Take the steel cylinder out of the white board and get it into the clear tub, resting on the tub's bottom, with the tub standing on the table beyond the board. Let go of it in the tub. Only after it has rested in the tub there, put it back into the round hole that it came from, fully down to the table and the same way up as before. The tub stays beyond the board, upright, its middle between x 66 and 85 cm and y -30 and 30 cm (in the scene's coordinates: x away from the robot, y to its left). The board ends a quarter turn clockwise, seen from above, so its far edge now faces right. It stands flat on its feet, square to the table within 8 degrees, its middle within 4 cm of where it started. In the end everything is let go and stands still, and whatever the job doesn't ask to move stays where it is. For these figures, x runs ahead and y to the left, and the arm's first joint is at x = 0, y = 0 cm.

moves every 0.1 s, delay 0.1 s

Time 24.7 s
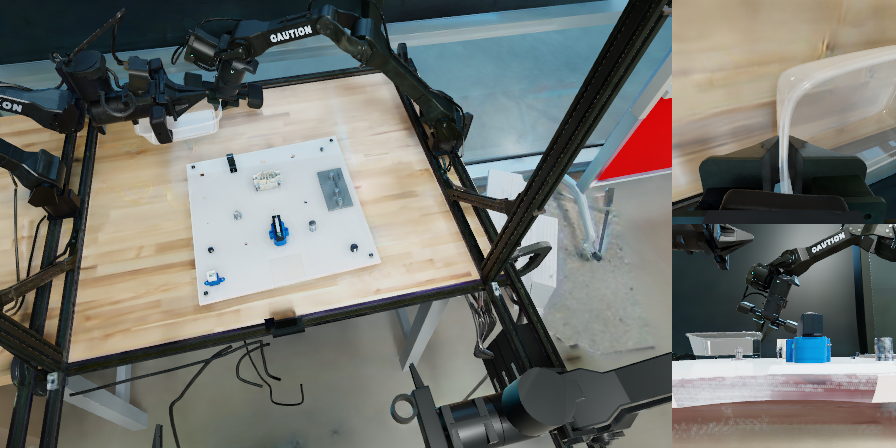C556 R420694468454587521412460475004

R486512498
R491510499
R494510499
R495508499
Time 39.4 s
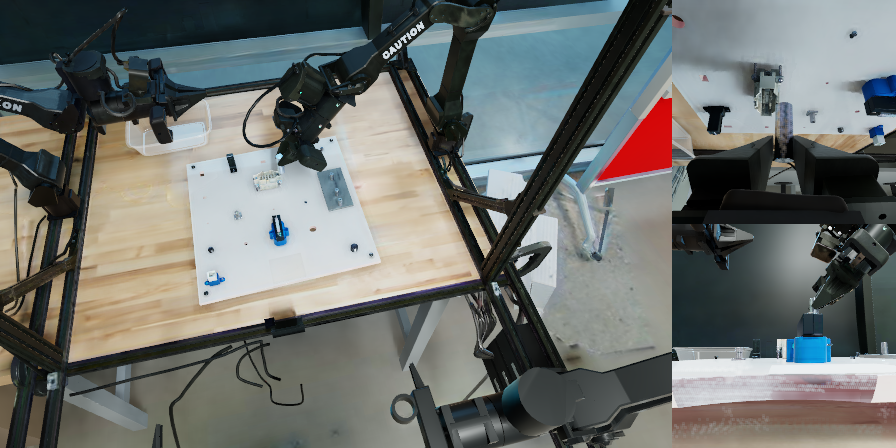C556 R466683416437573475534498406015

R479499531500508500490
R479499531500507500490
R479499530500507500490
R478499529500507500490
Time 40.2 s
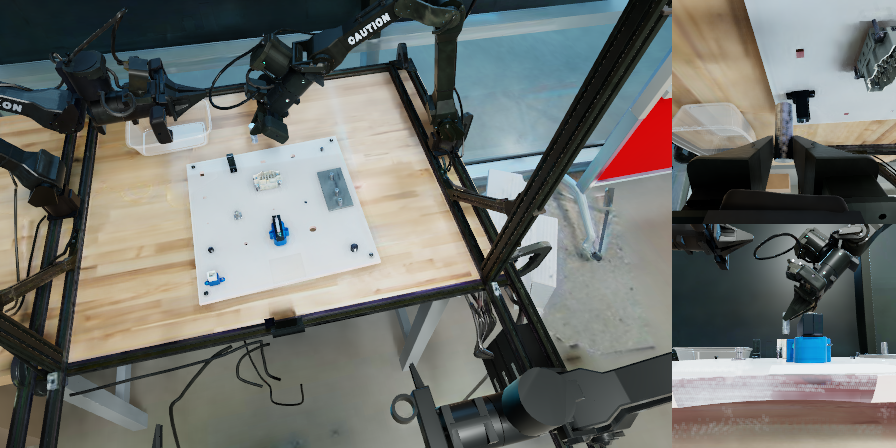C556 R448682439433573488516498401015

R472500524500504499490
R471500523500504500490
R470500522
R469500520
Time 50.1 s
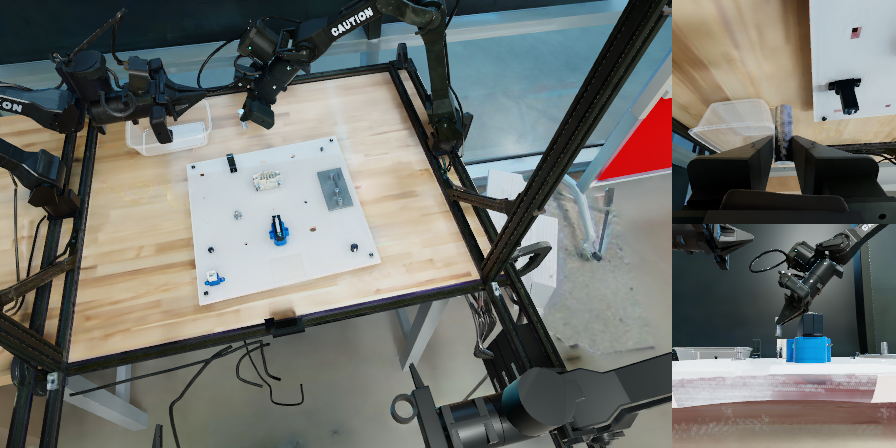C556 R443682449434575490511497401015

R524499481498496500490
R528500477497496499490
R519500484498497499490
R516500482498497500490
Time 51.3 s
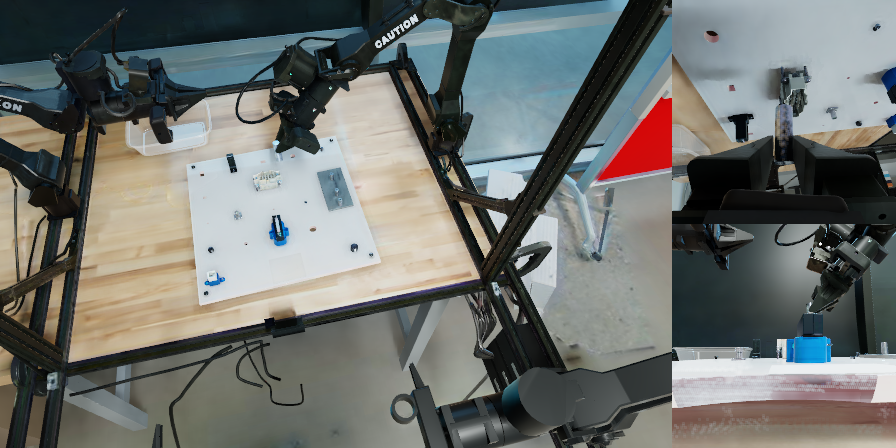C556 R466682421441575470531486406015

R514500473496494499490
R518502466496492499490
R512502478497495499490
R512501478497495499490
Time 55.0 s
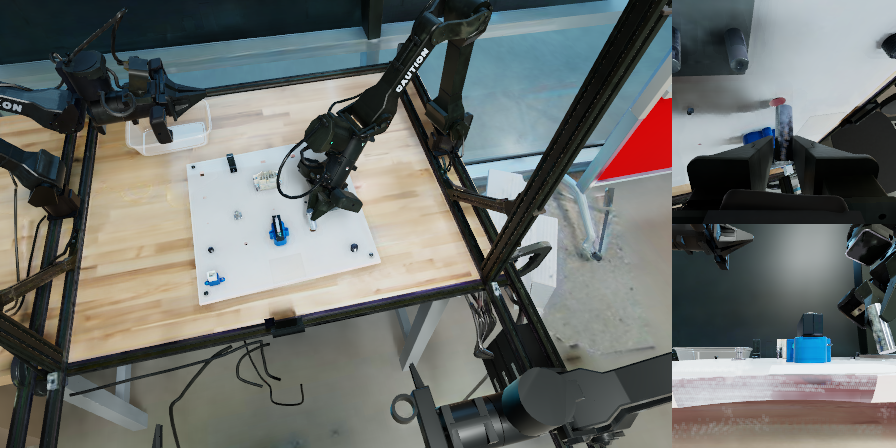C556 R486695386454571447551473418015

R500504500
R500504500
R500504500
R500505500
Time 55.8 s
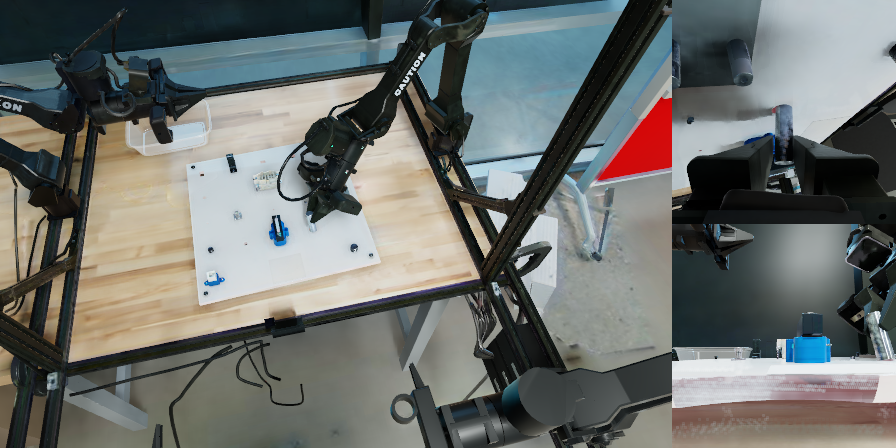C556 R485697385453571447551473418015

hold
R499503502
R498504505
R498504506
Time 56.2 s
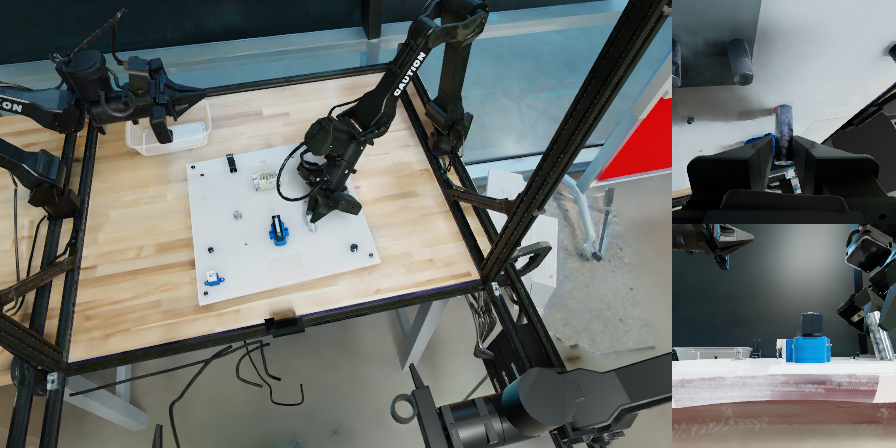C556 R485697386454571446551472419015

R497504506
R499503502504500503490
R501502500509501506490
R501502500512501507490
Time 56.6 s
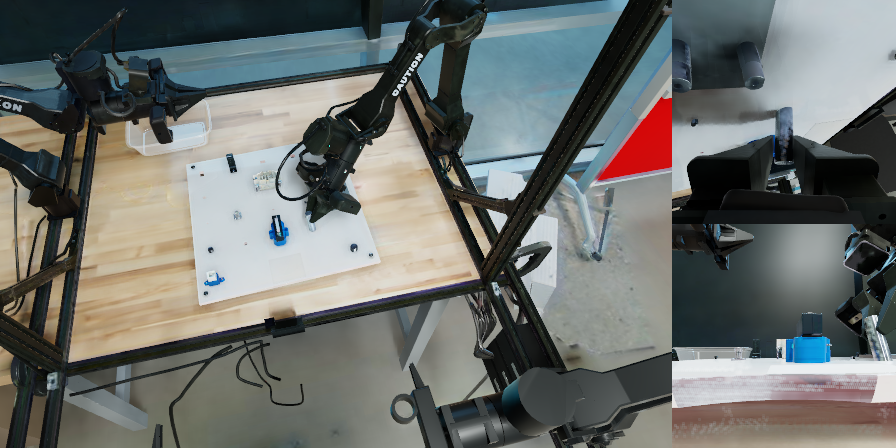C556 R485698386453571448553475419015

R501502499511501507490
R501502498510500506490
R502503498509500505490
R501502498507501504490
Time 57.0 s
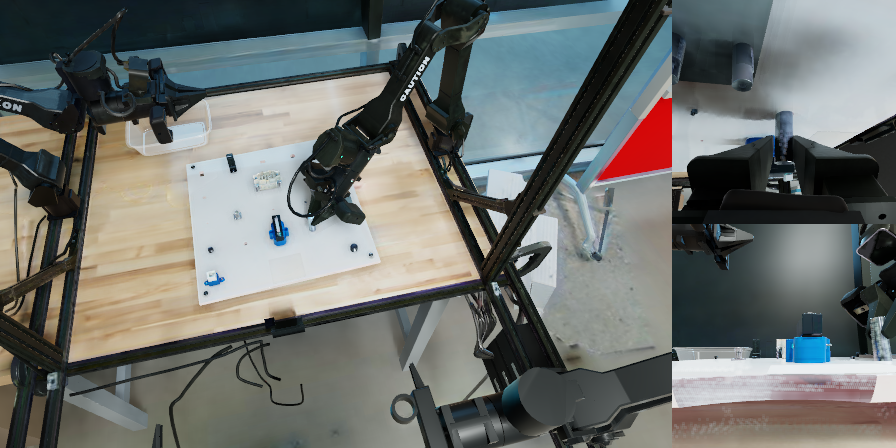C556 R486699385446573458554492416015

R501504498504501502490
R500504497
R500503498
hold
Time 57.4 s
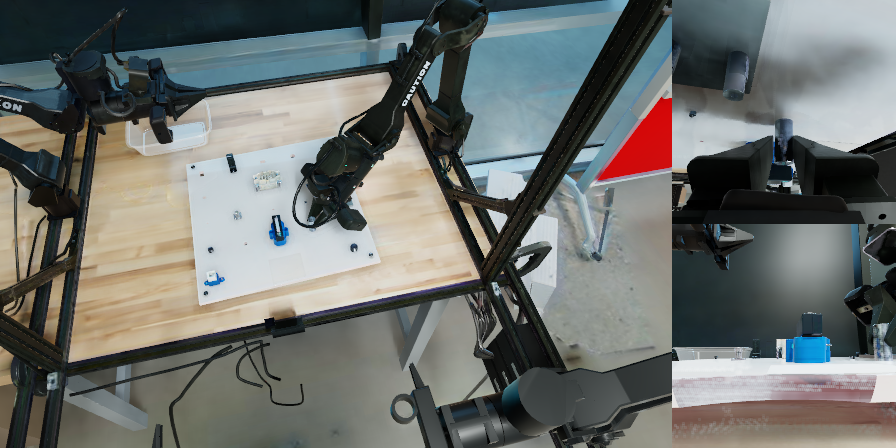C556 R486701385444574463554499416015

hold
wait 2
R500501500
R500503501
R500505501
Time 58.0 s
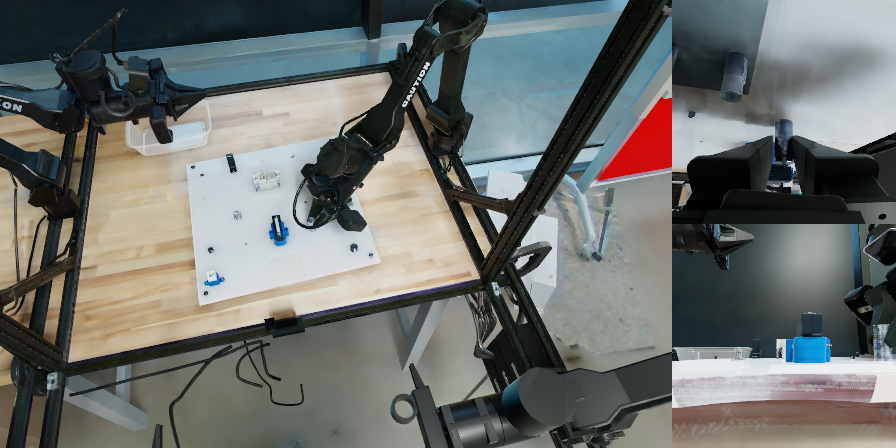C556 R486701385443574463554499416015

R500506500
R500506500
R500505500
R500506500
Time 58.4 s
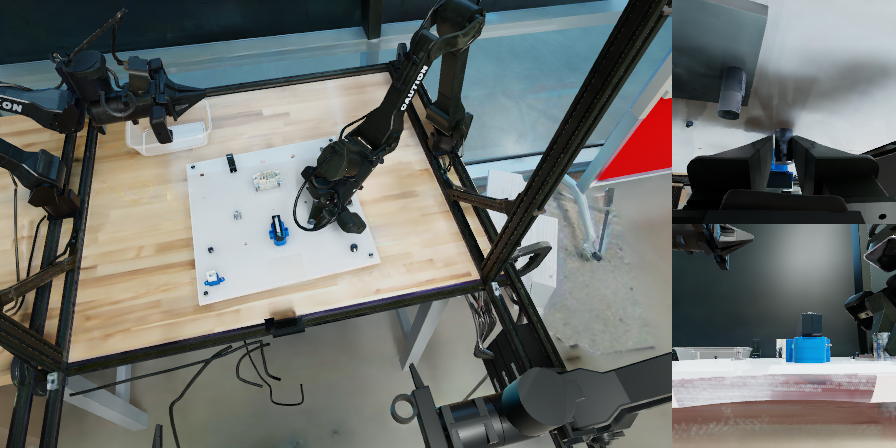C556 R486703385443574463554499416015

R500505500
R500505500
R500500500
R500500500
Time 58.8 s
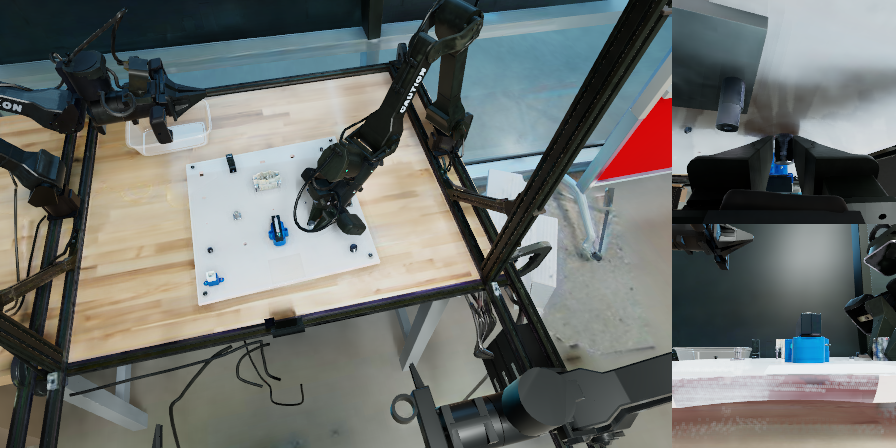C556 R486704384443573463554499416015

hold
hold
hold
R500501500500500500525
R500501500500500500525
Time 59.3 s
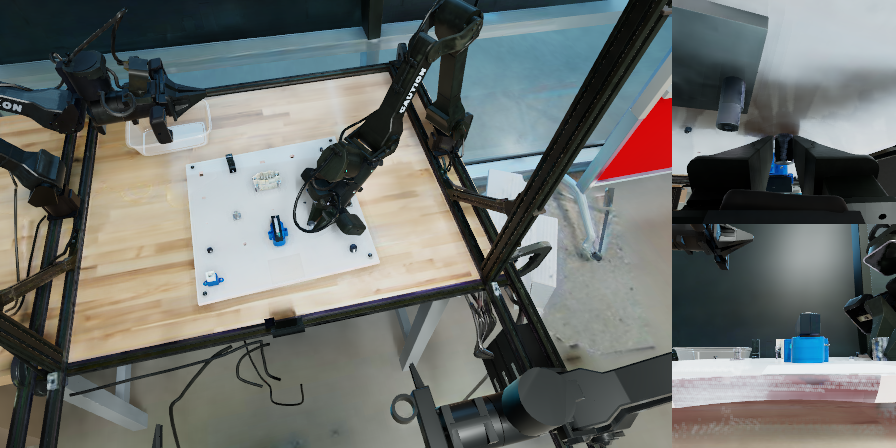C556 R485704384443573463554499416017

R501501501500500500521
R501501501500500500505
hold
hold
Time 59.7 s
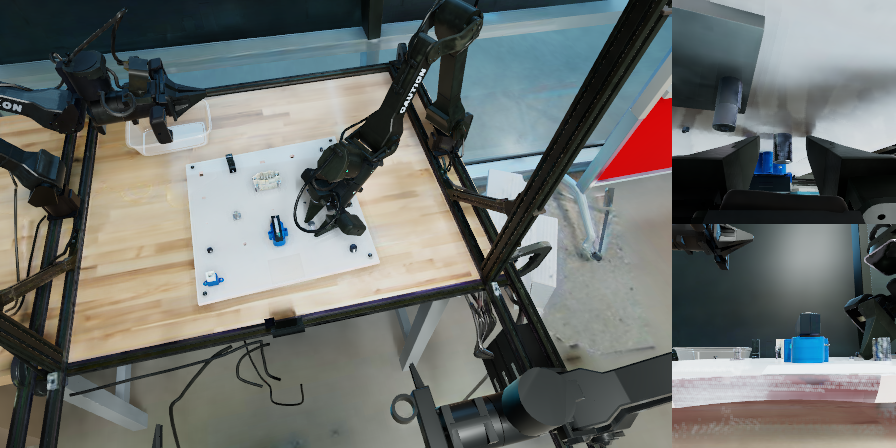C556 R486704384443573462554499416039

hold
R500490501
R500479501
R496470507501494499506
R491468513502488499506
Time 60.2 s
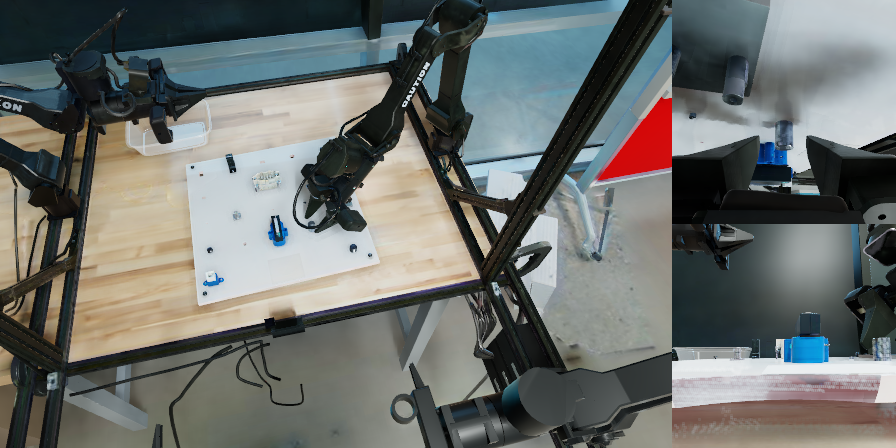C556 R486699385444574462554498416040

R489479517504483498510
R489490517504482498507
R489497518504481498511
R488498519504481498507
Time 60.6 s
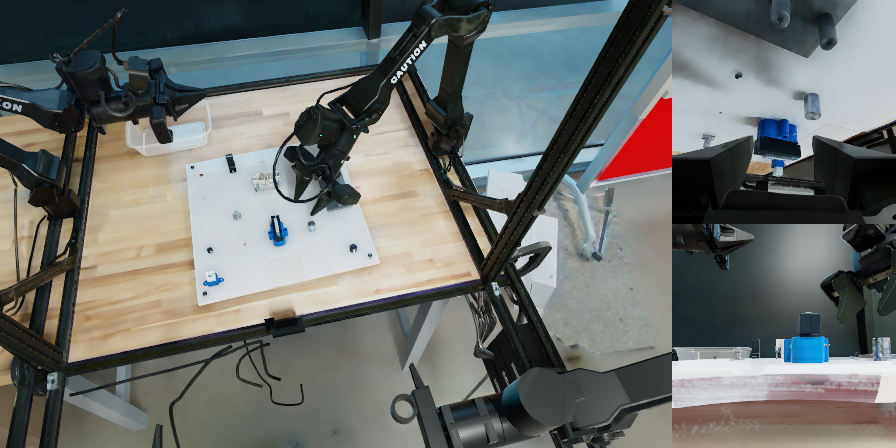C556 R482692392456577454571499430051

R488498519504481498511
R488498519503482497507
R489499518504482497511
R488498519504481498507
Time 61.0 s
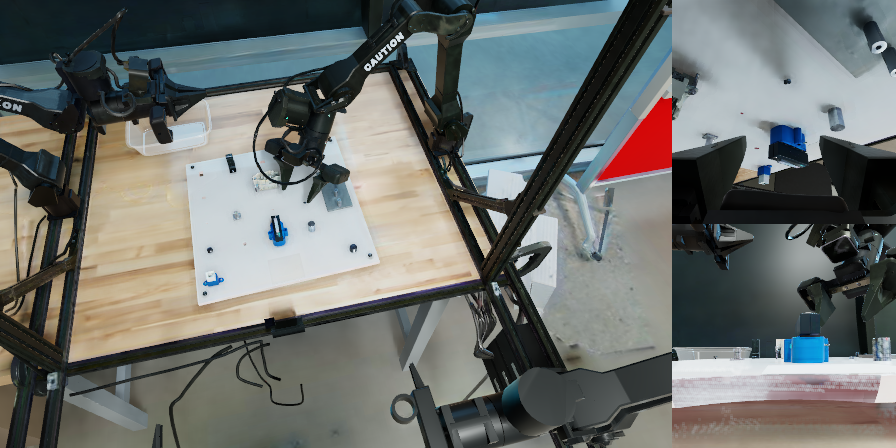C556 R477692399472581449587498451063

R487499518504481499510
R487499517504481499506
R486500516504481500507
R485500515504481500505
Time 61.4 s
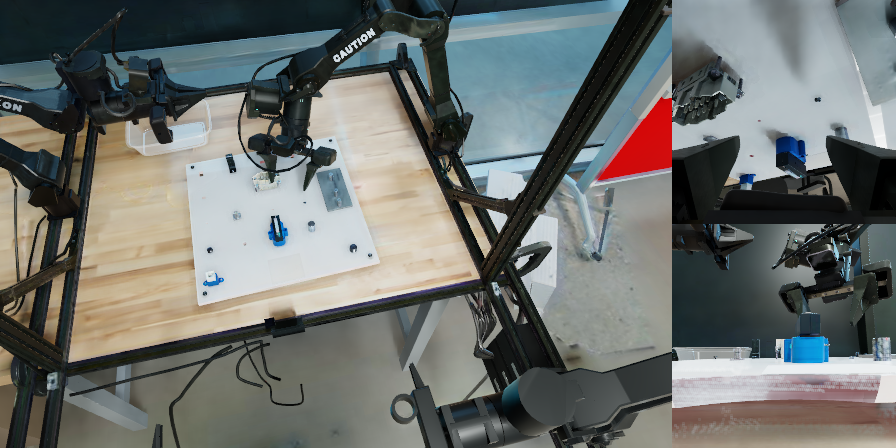C556 R472692407491585448598498478074

R484502513504482501505
R484502511504482502500
R489501506502489502500
R490501505502490502500
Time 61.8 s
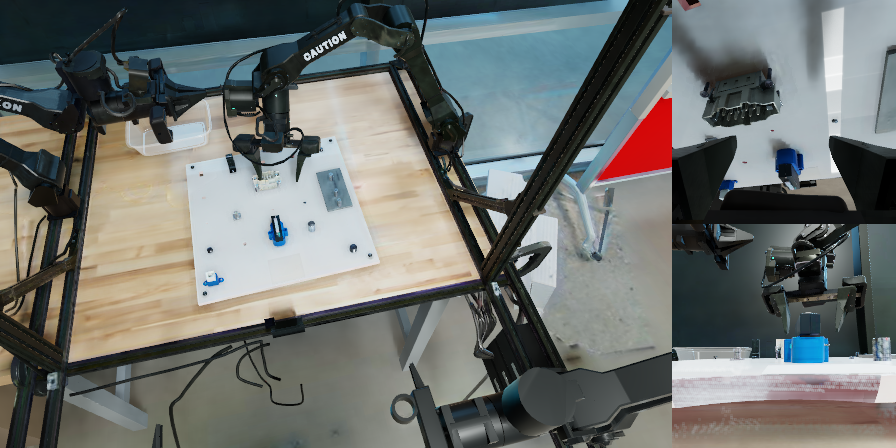C556 R467693411501587450600499500078

R489502505503489502500
R488501504503488503500
R493501503502494502500
R494501503501496502500
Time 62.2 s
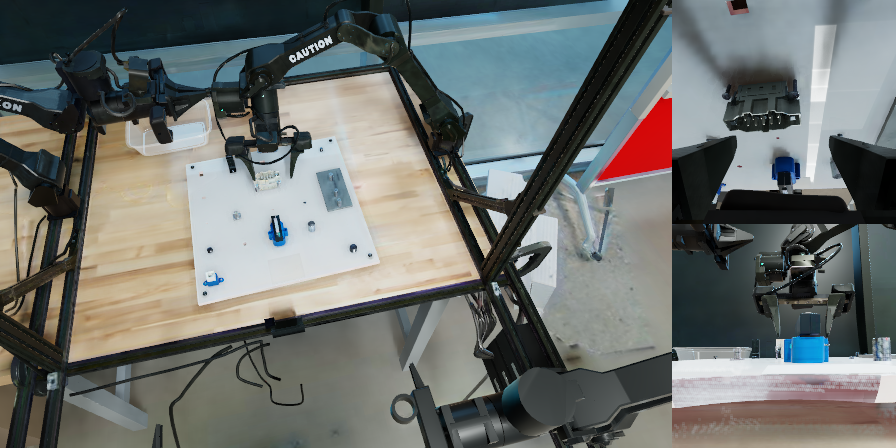C556 R463695413506588453599501514078

R494501502501494501500
R493500502501494501500
R493500503502494502500
R495501503502494501500
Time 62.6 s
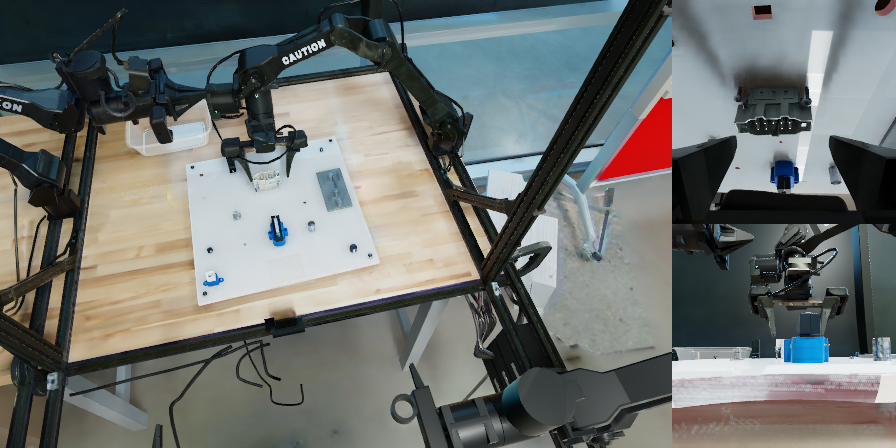C556 R461695413508589454598502521078

R493500503501494502500
R495500502501496501500
R497499500
hold
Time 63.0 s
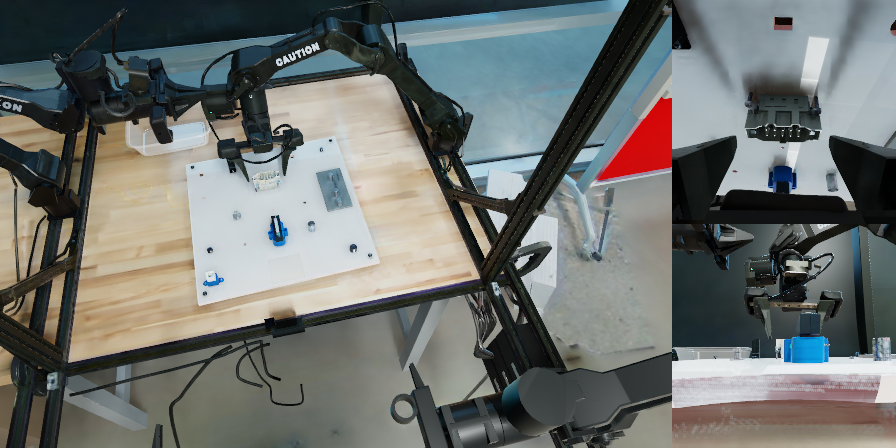C556 R459696414510589456596502527078

hold
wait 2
R500507501500500499500
R501515500501500497500
R501519501501500496500
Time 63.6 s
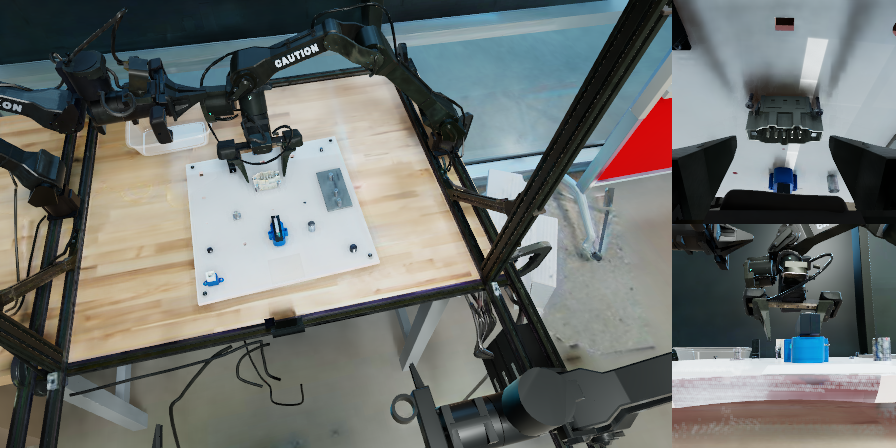C556 R459697414511590457596501527078

R500516500501500496500
R500512500501500497500
R501508500
R501506500
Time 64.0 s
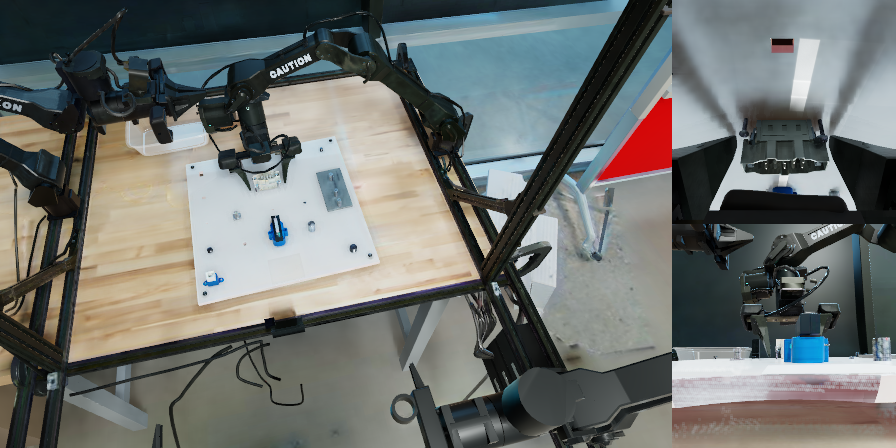C556 R459703415515590458596497527078

R500503499
hold
R501501500500500499460
R500501500500500499460
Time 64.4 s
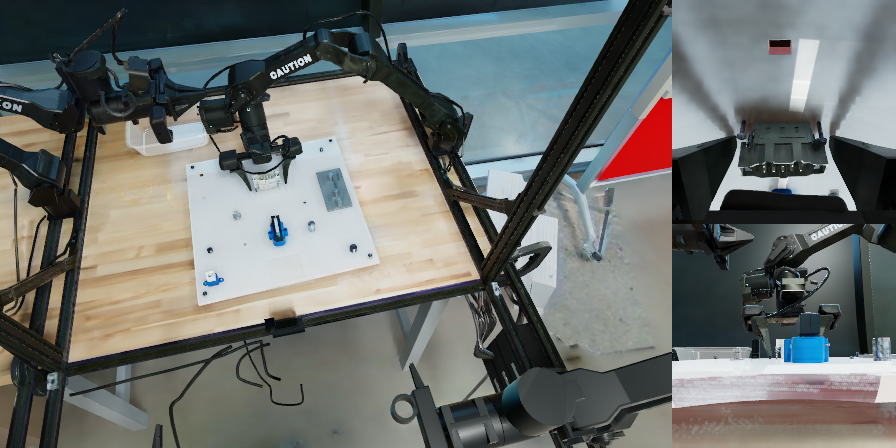C556 R459704415515590458596497527073

R501502500500500499460
R501500501500500500460
R502500501500500500460
R502501501500500499460
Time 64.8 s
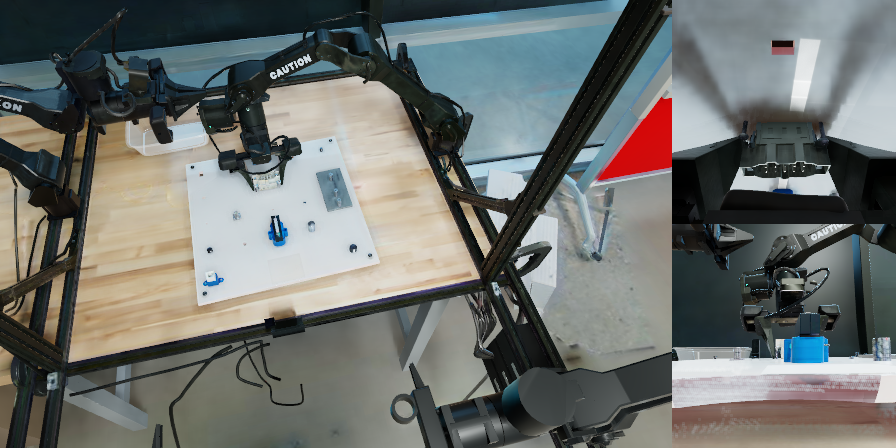C556 R459704414514590458596497527063

R501498500
R501494500
R501492500
R500491500
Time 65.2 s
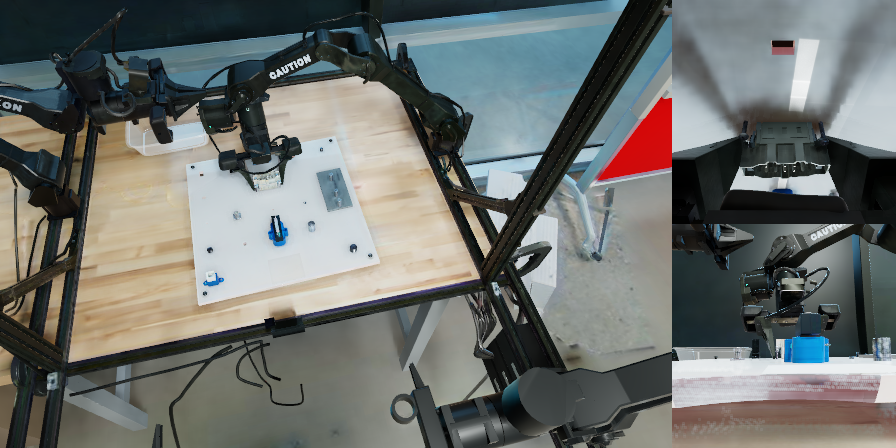C556 R459704415516590459596496527063

R499492499
R499494499
R499495500
R500495499
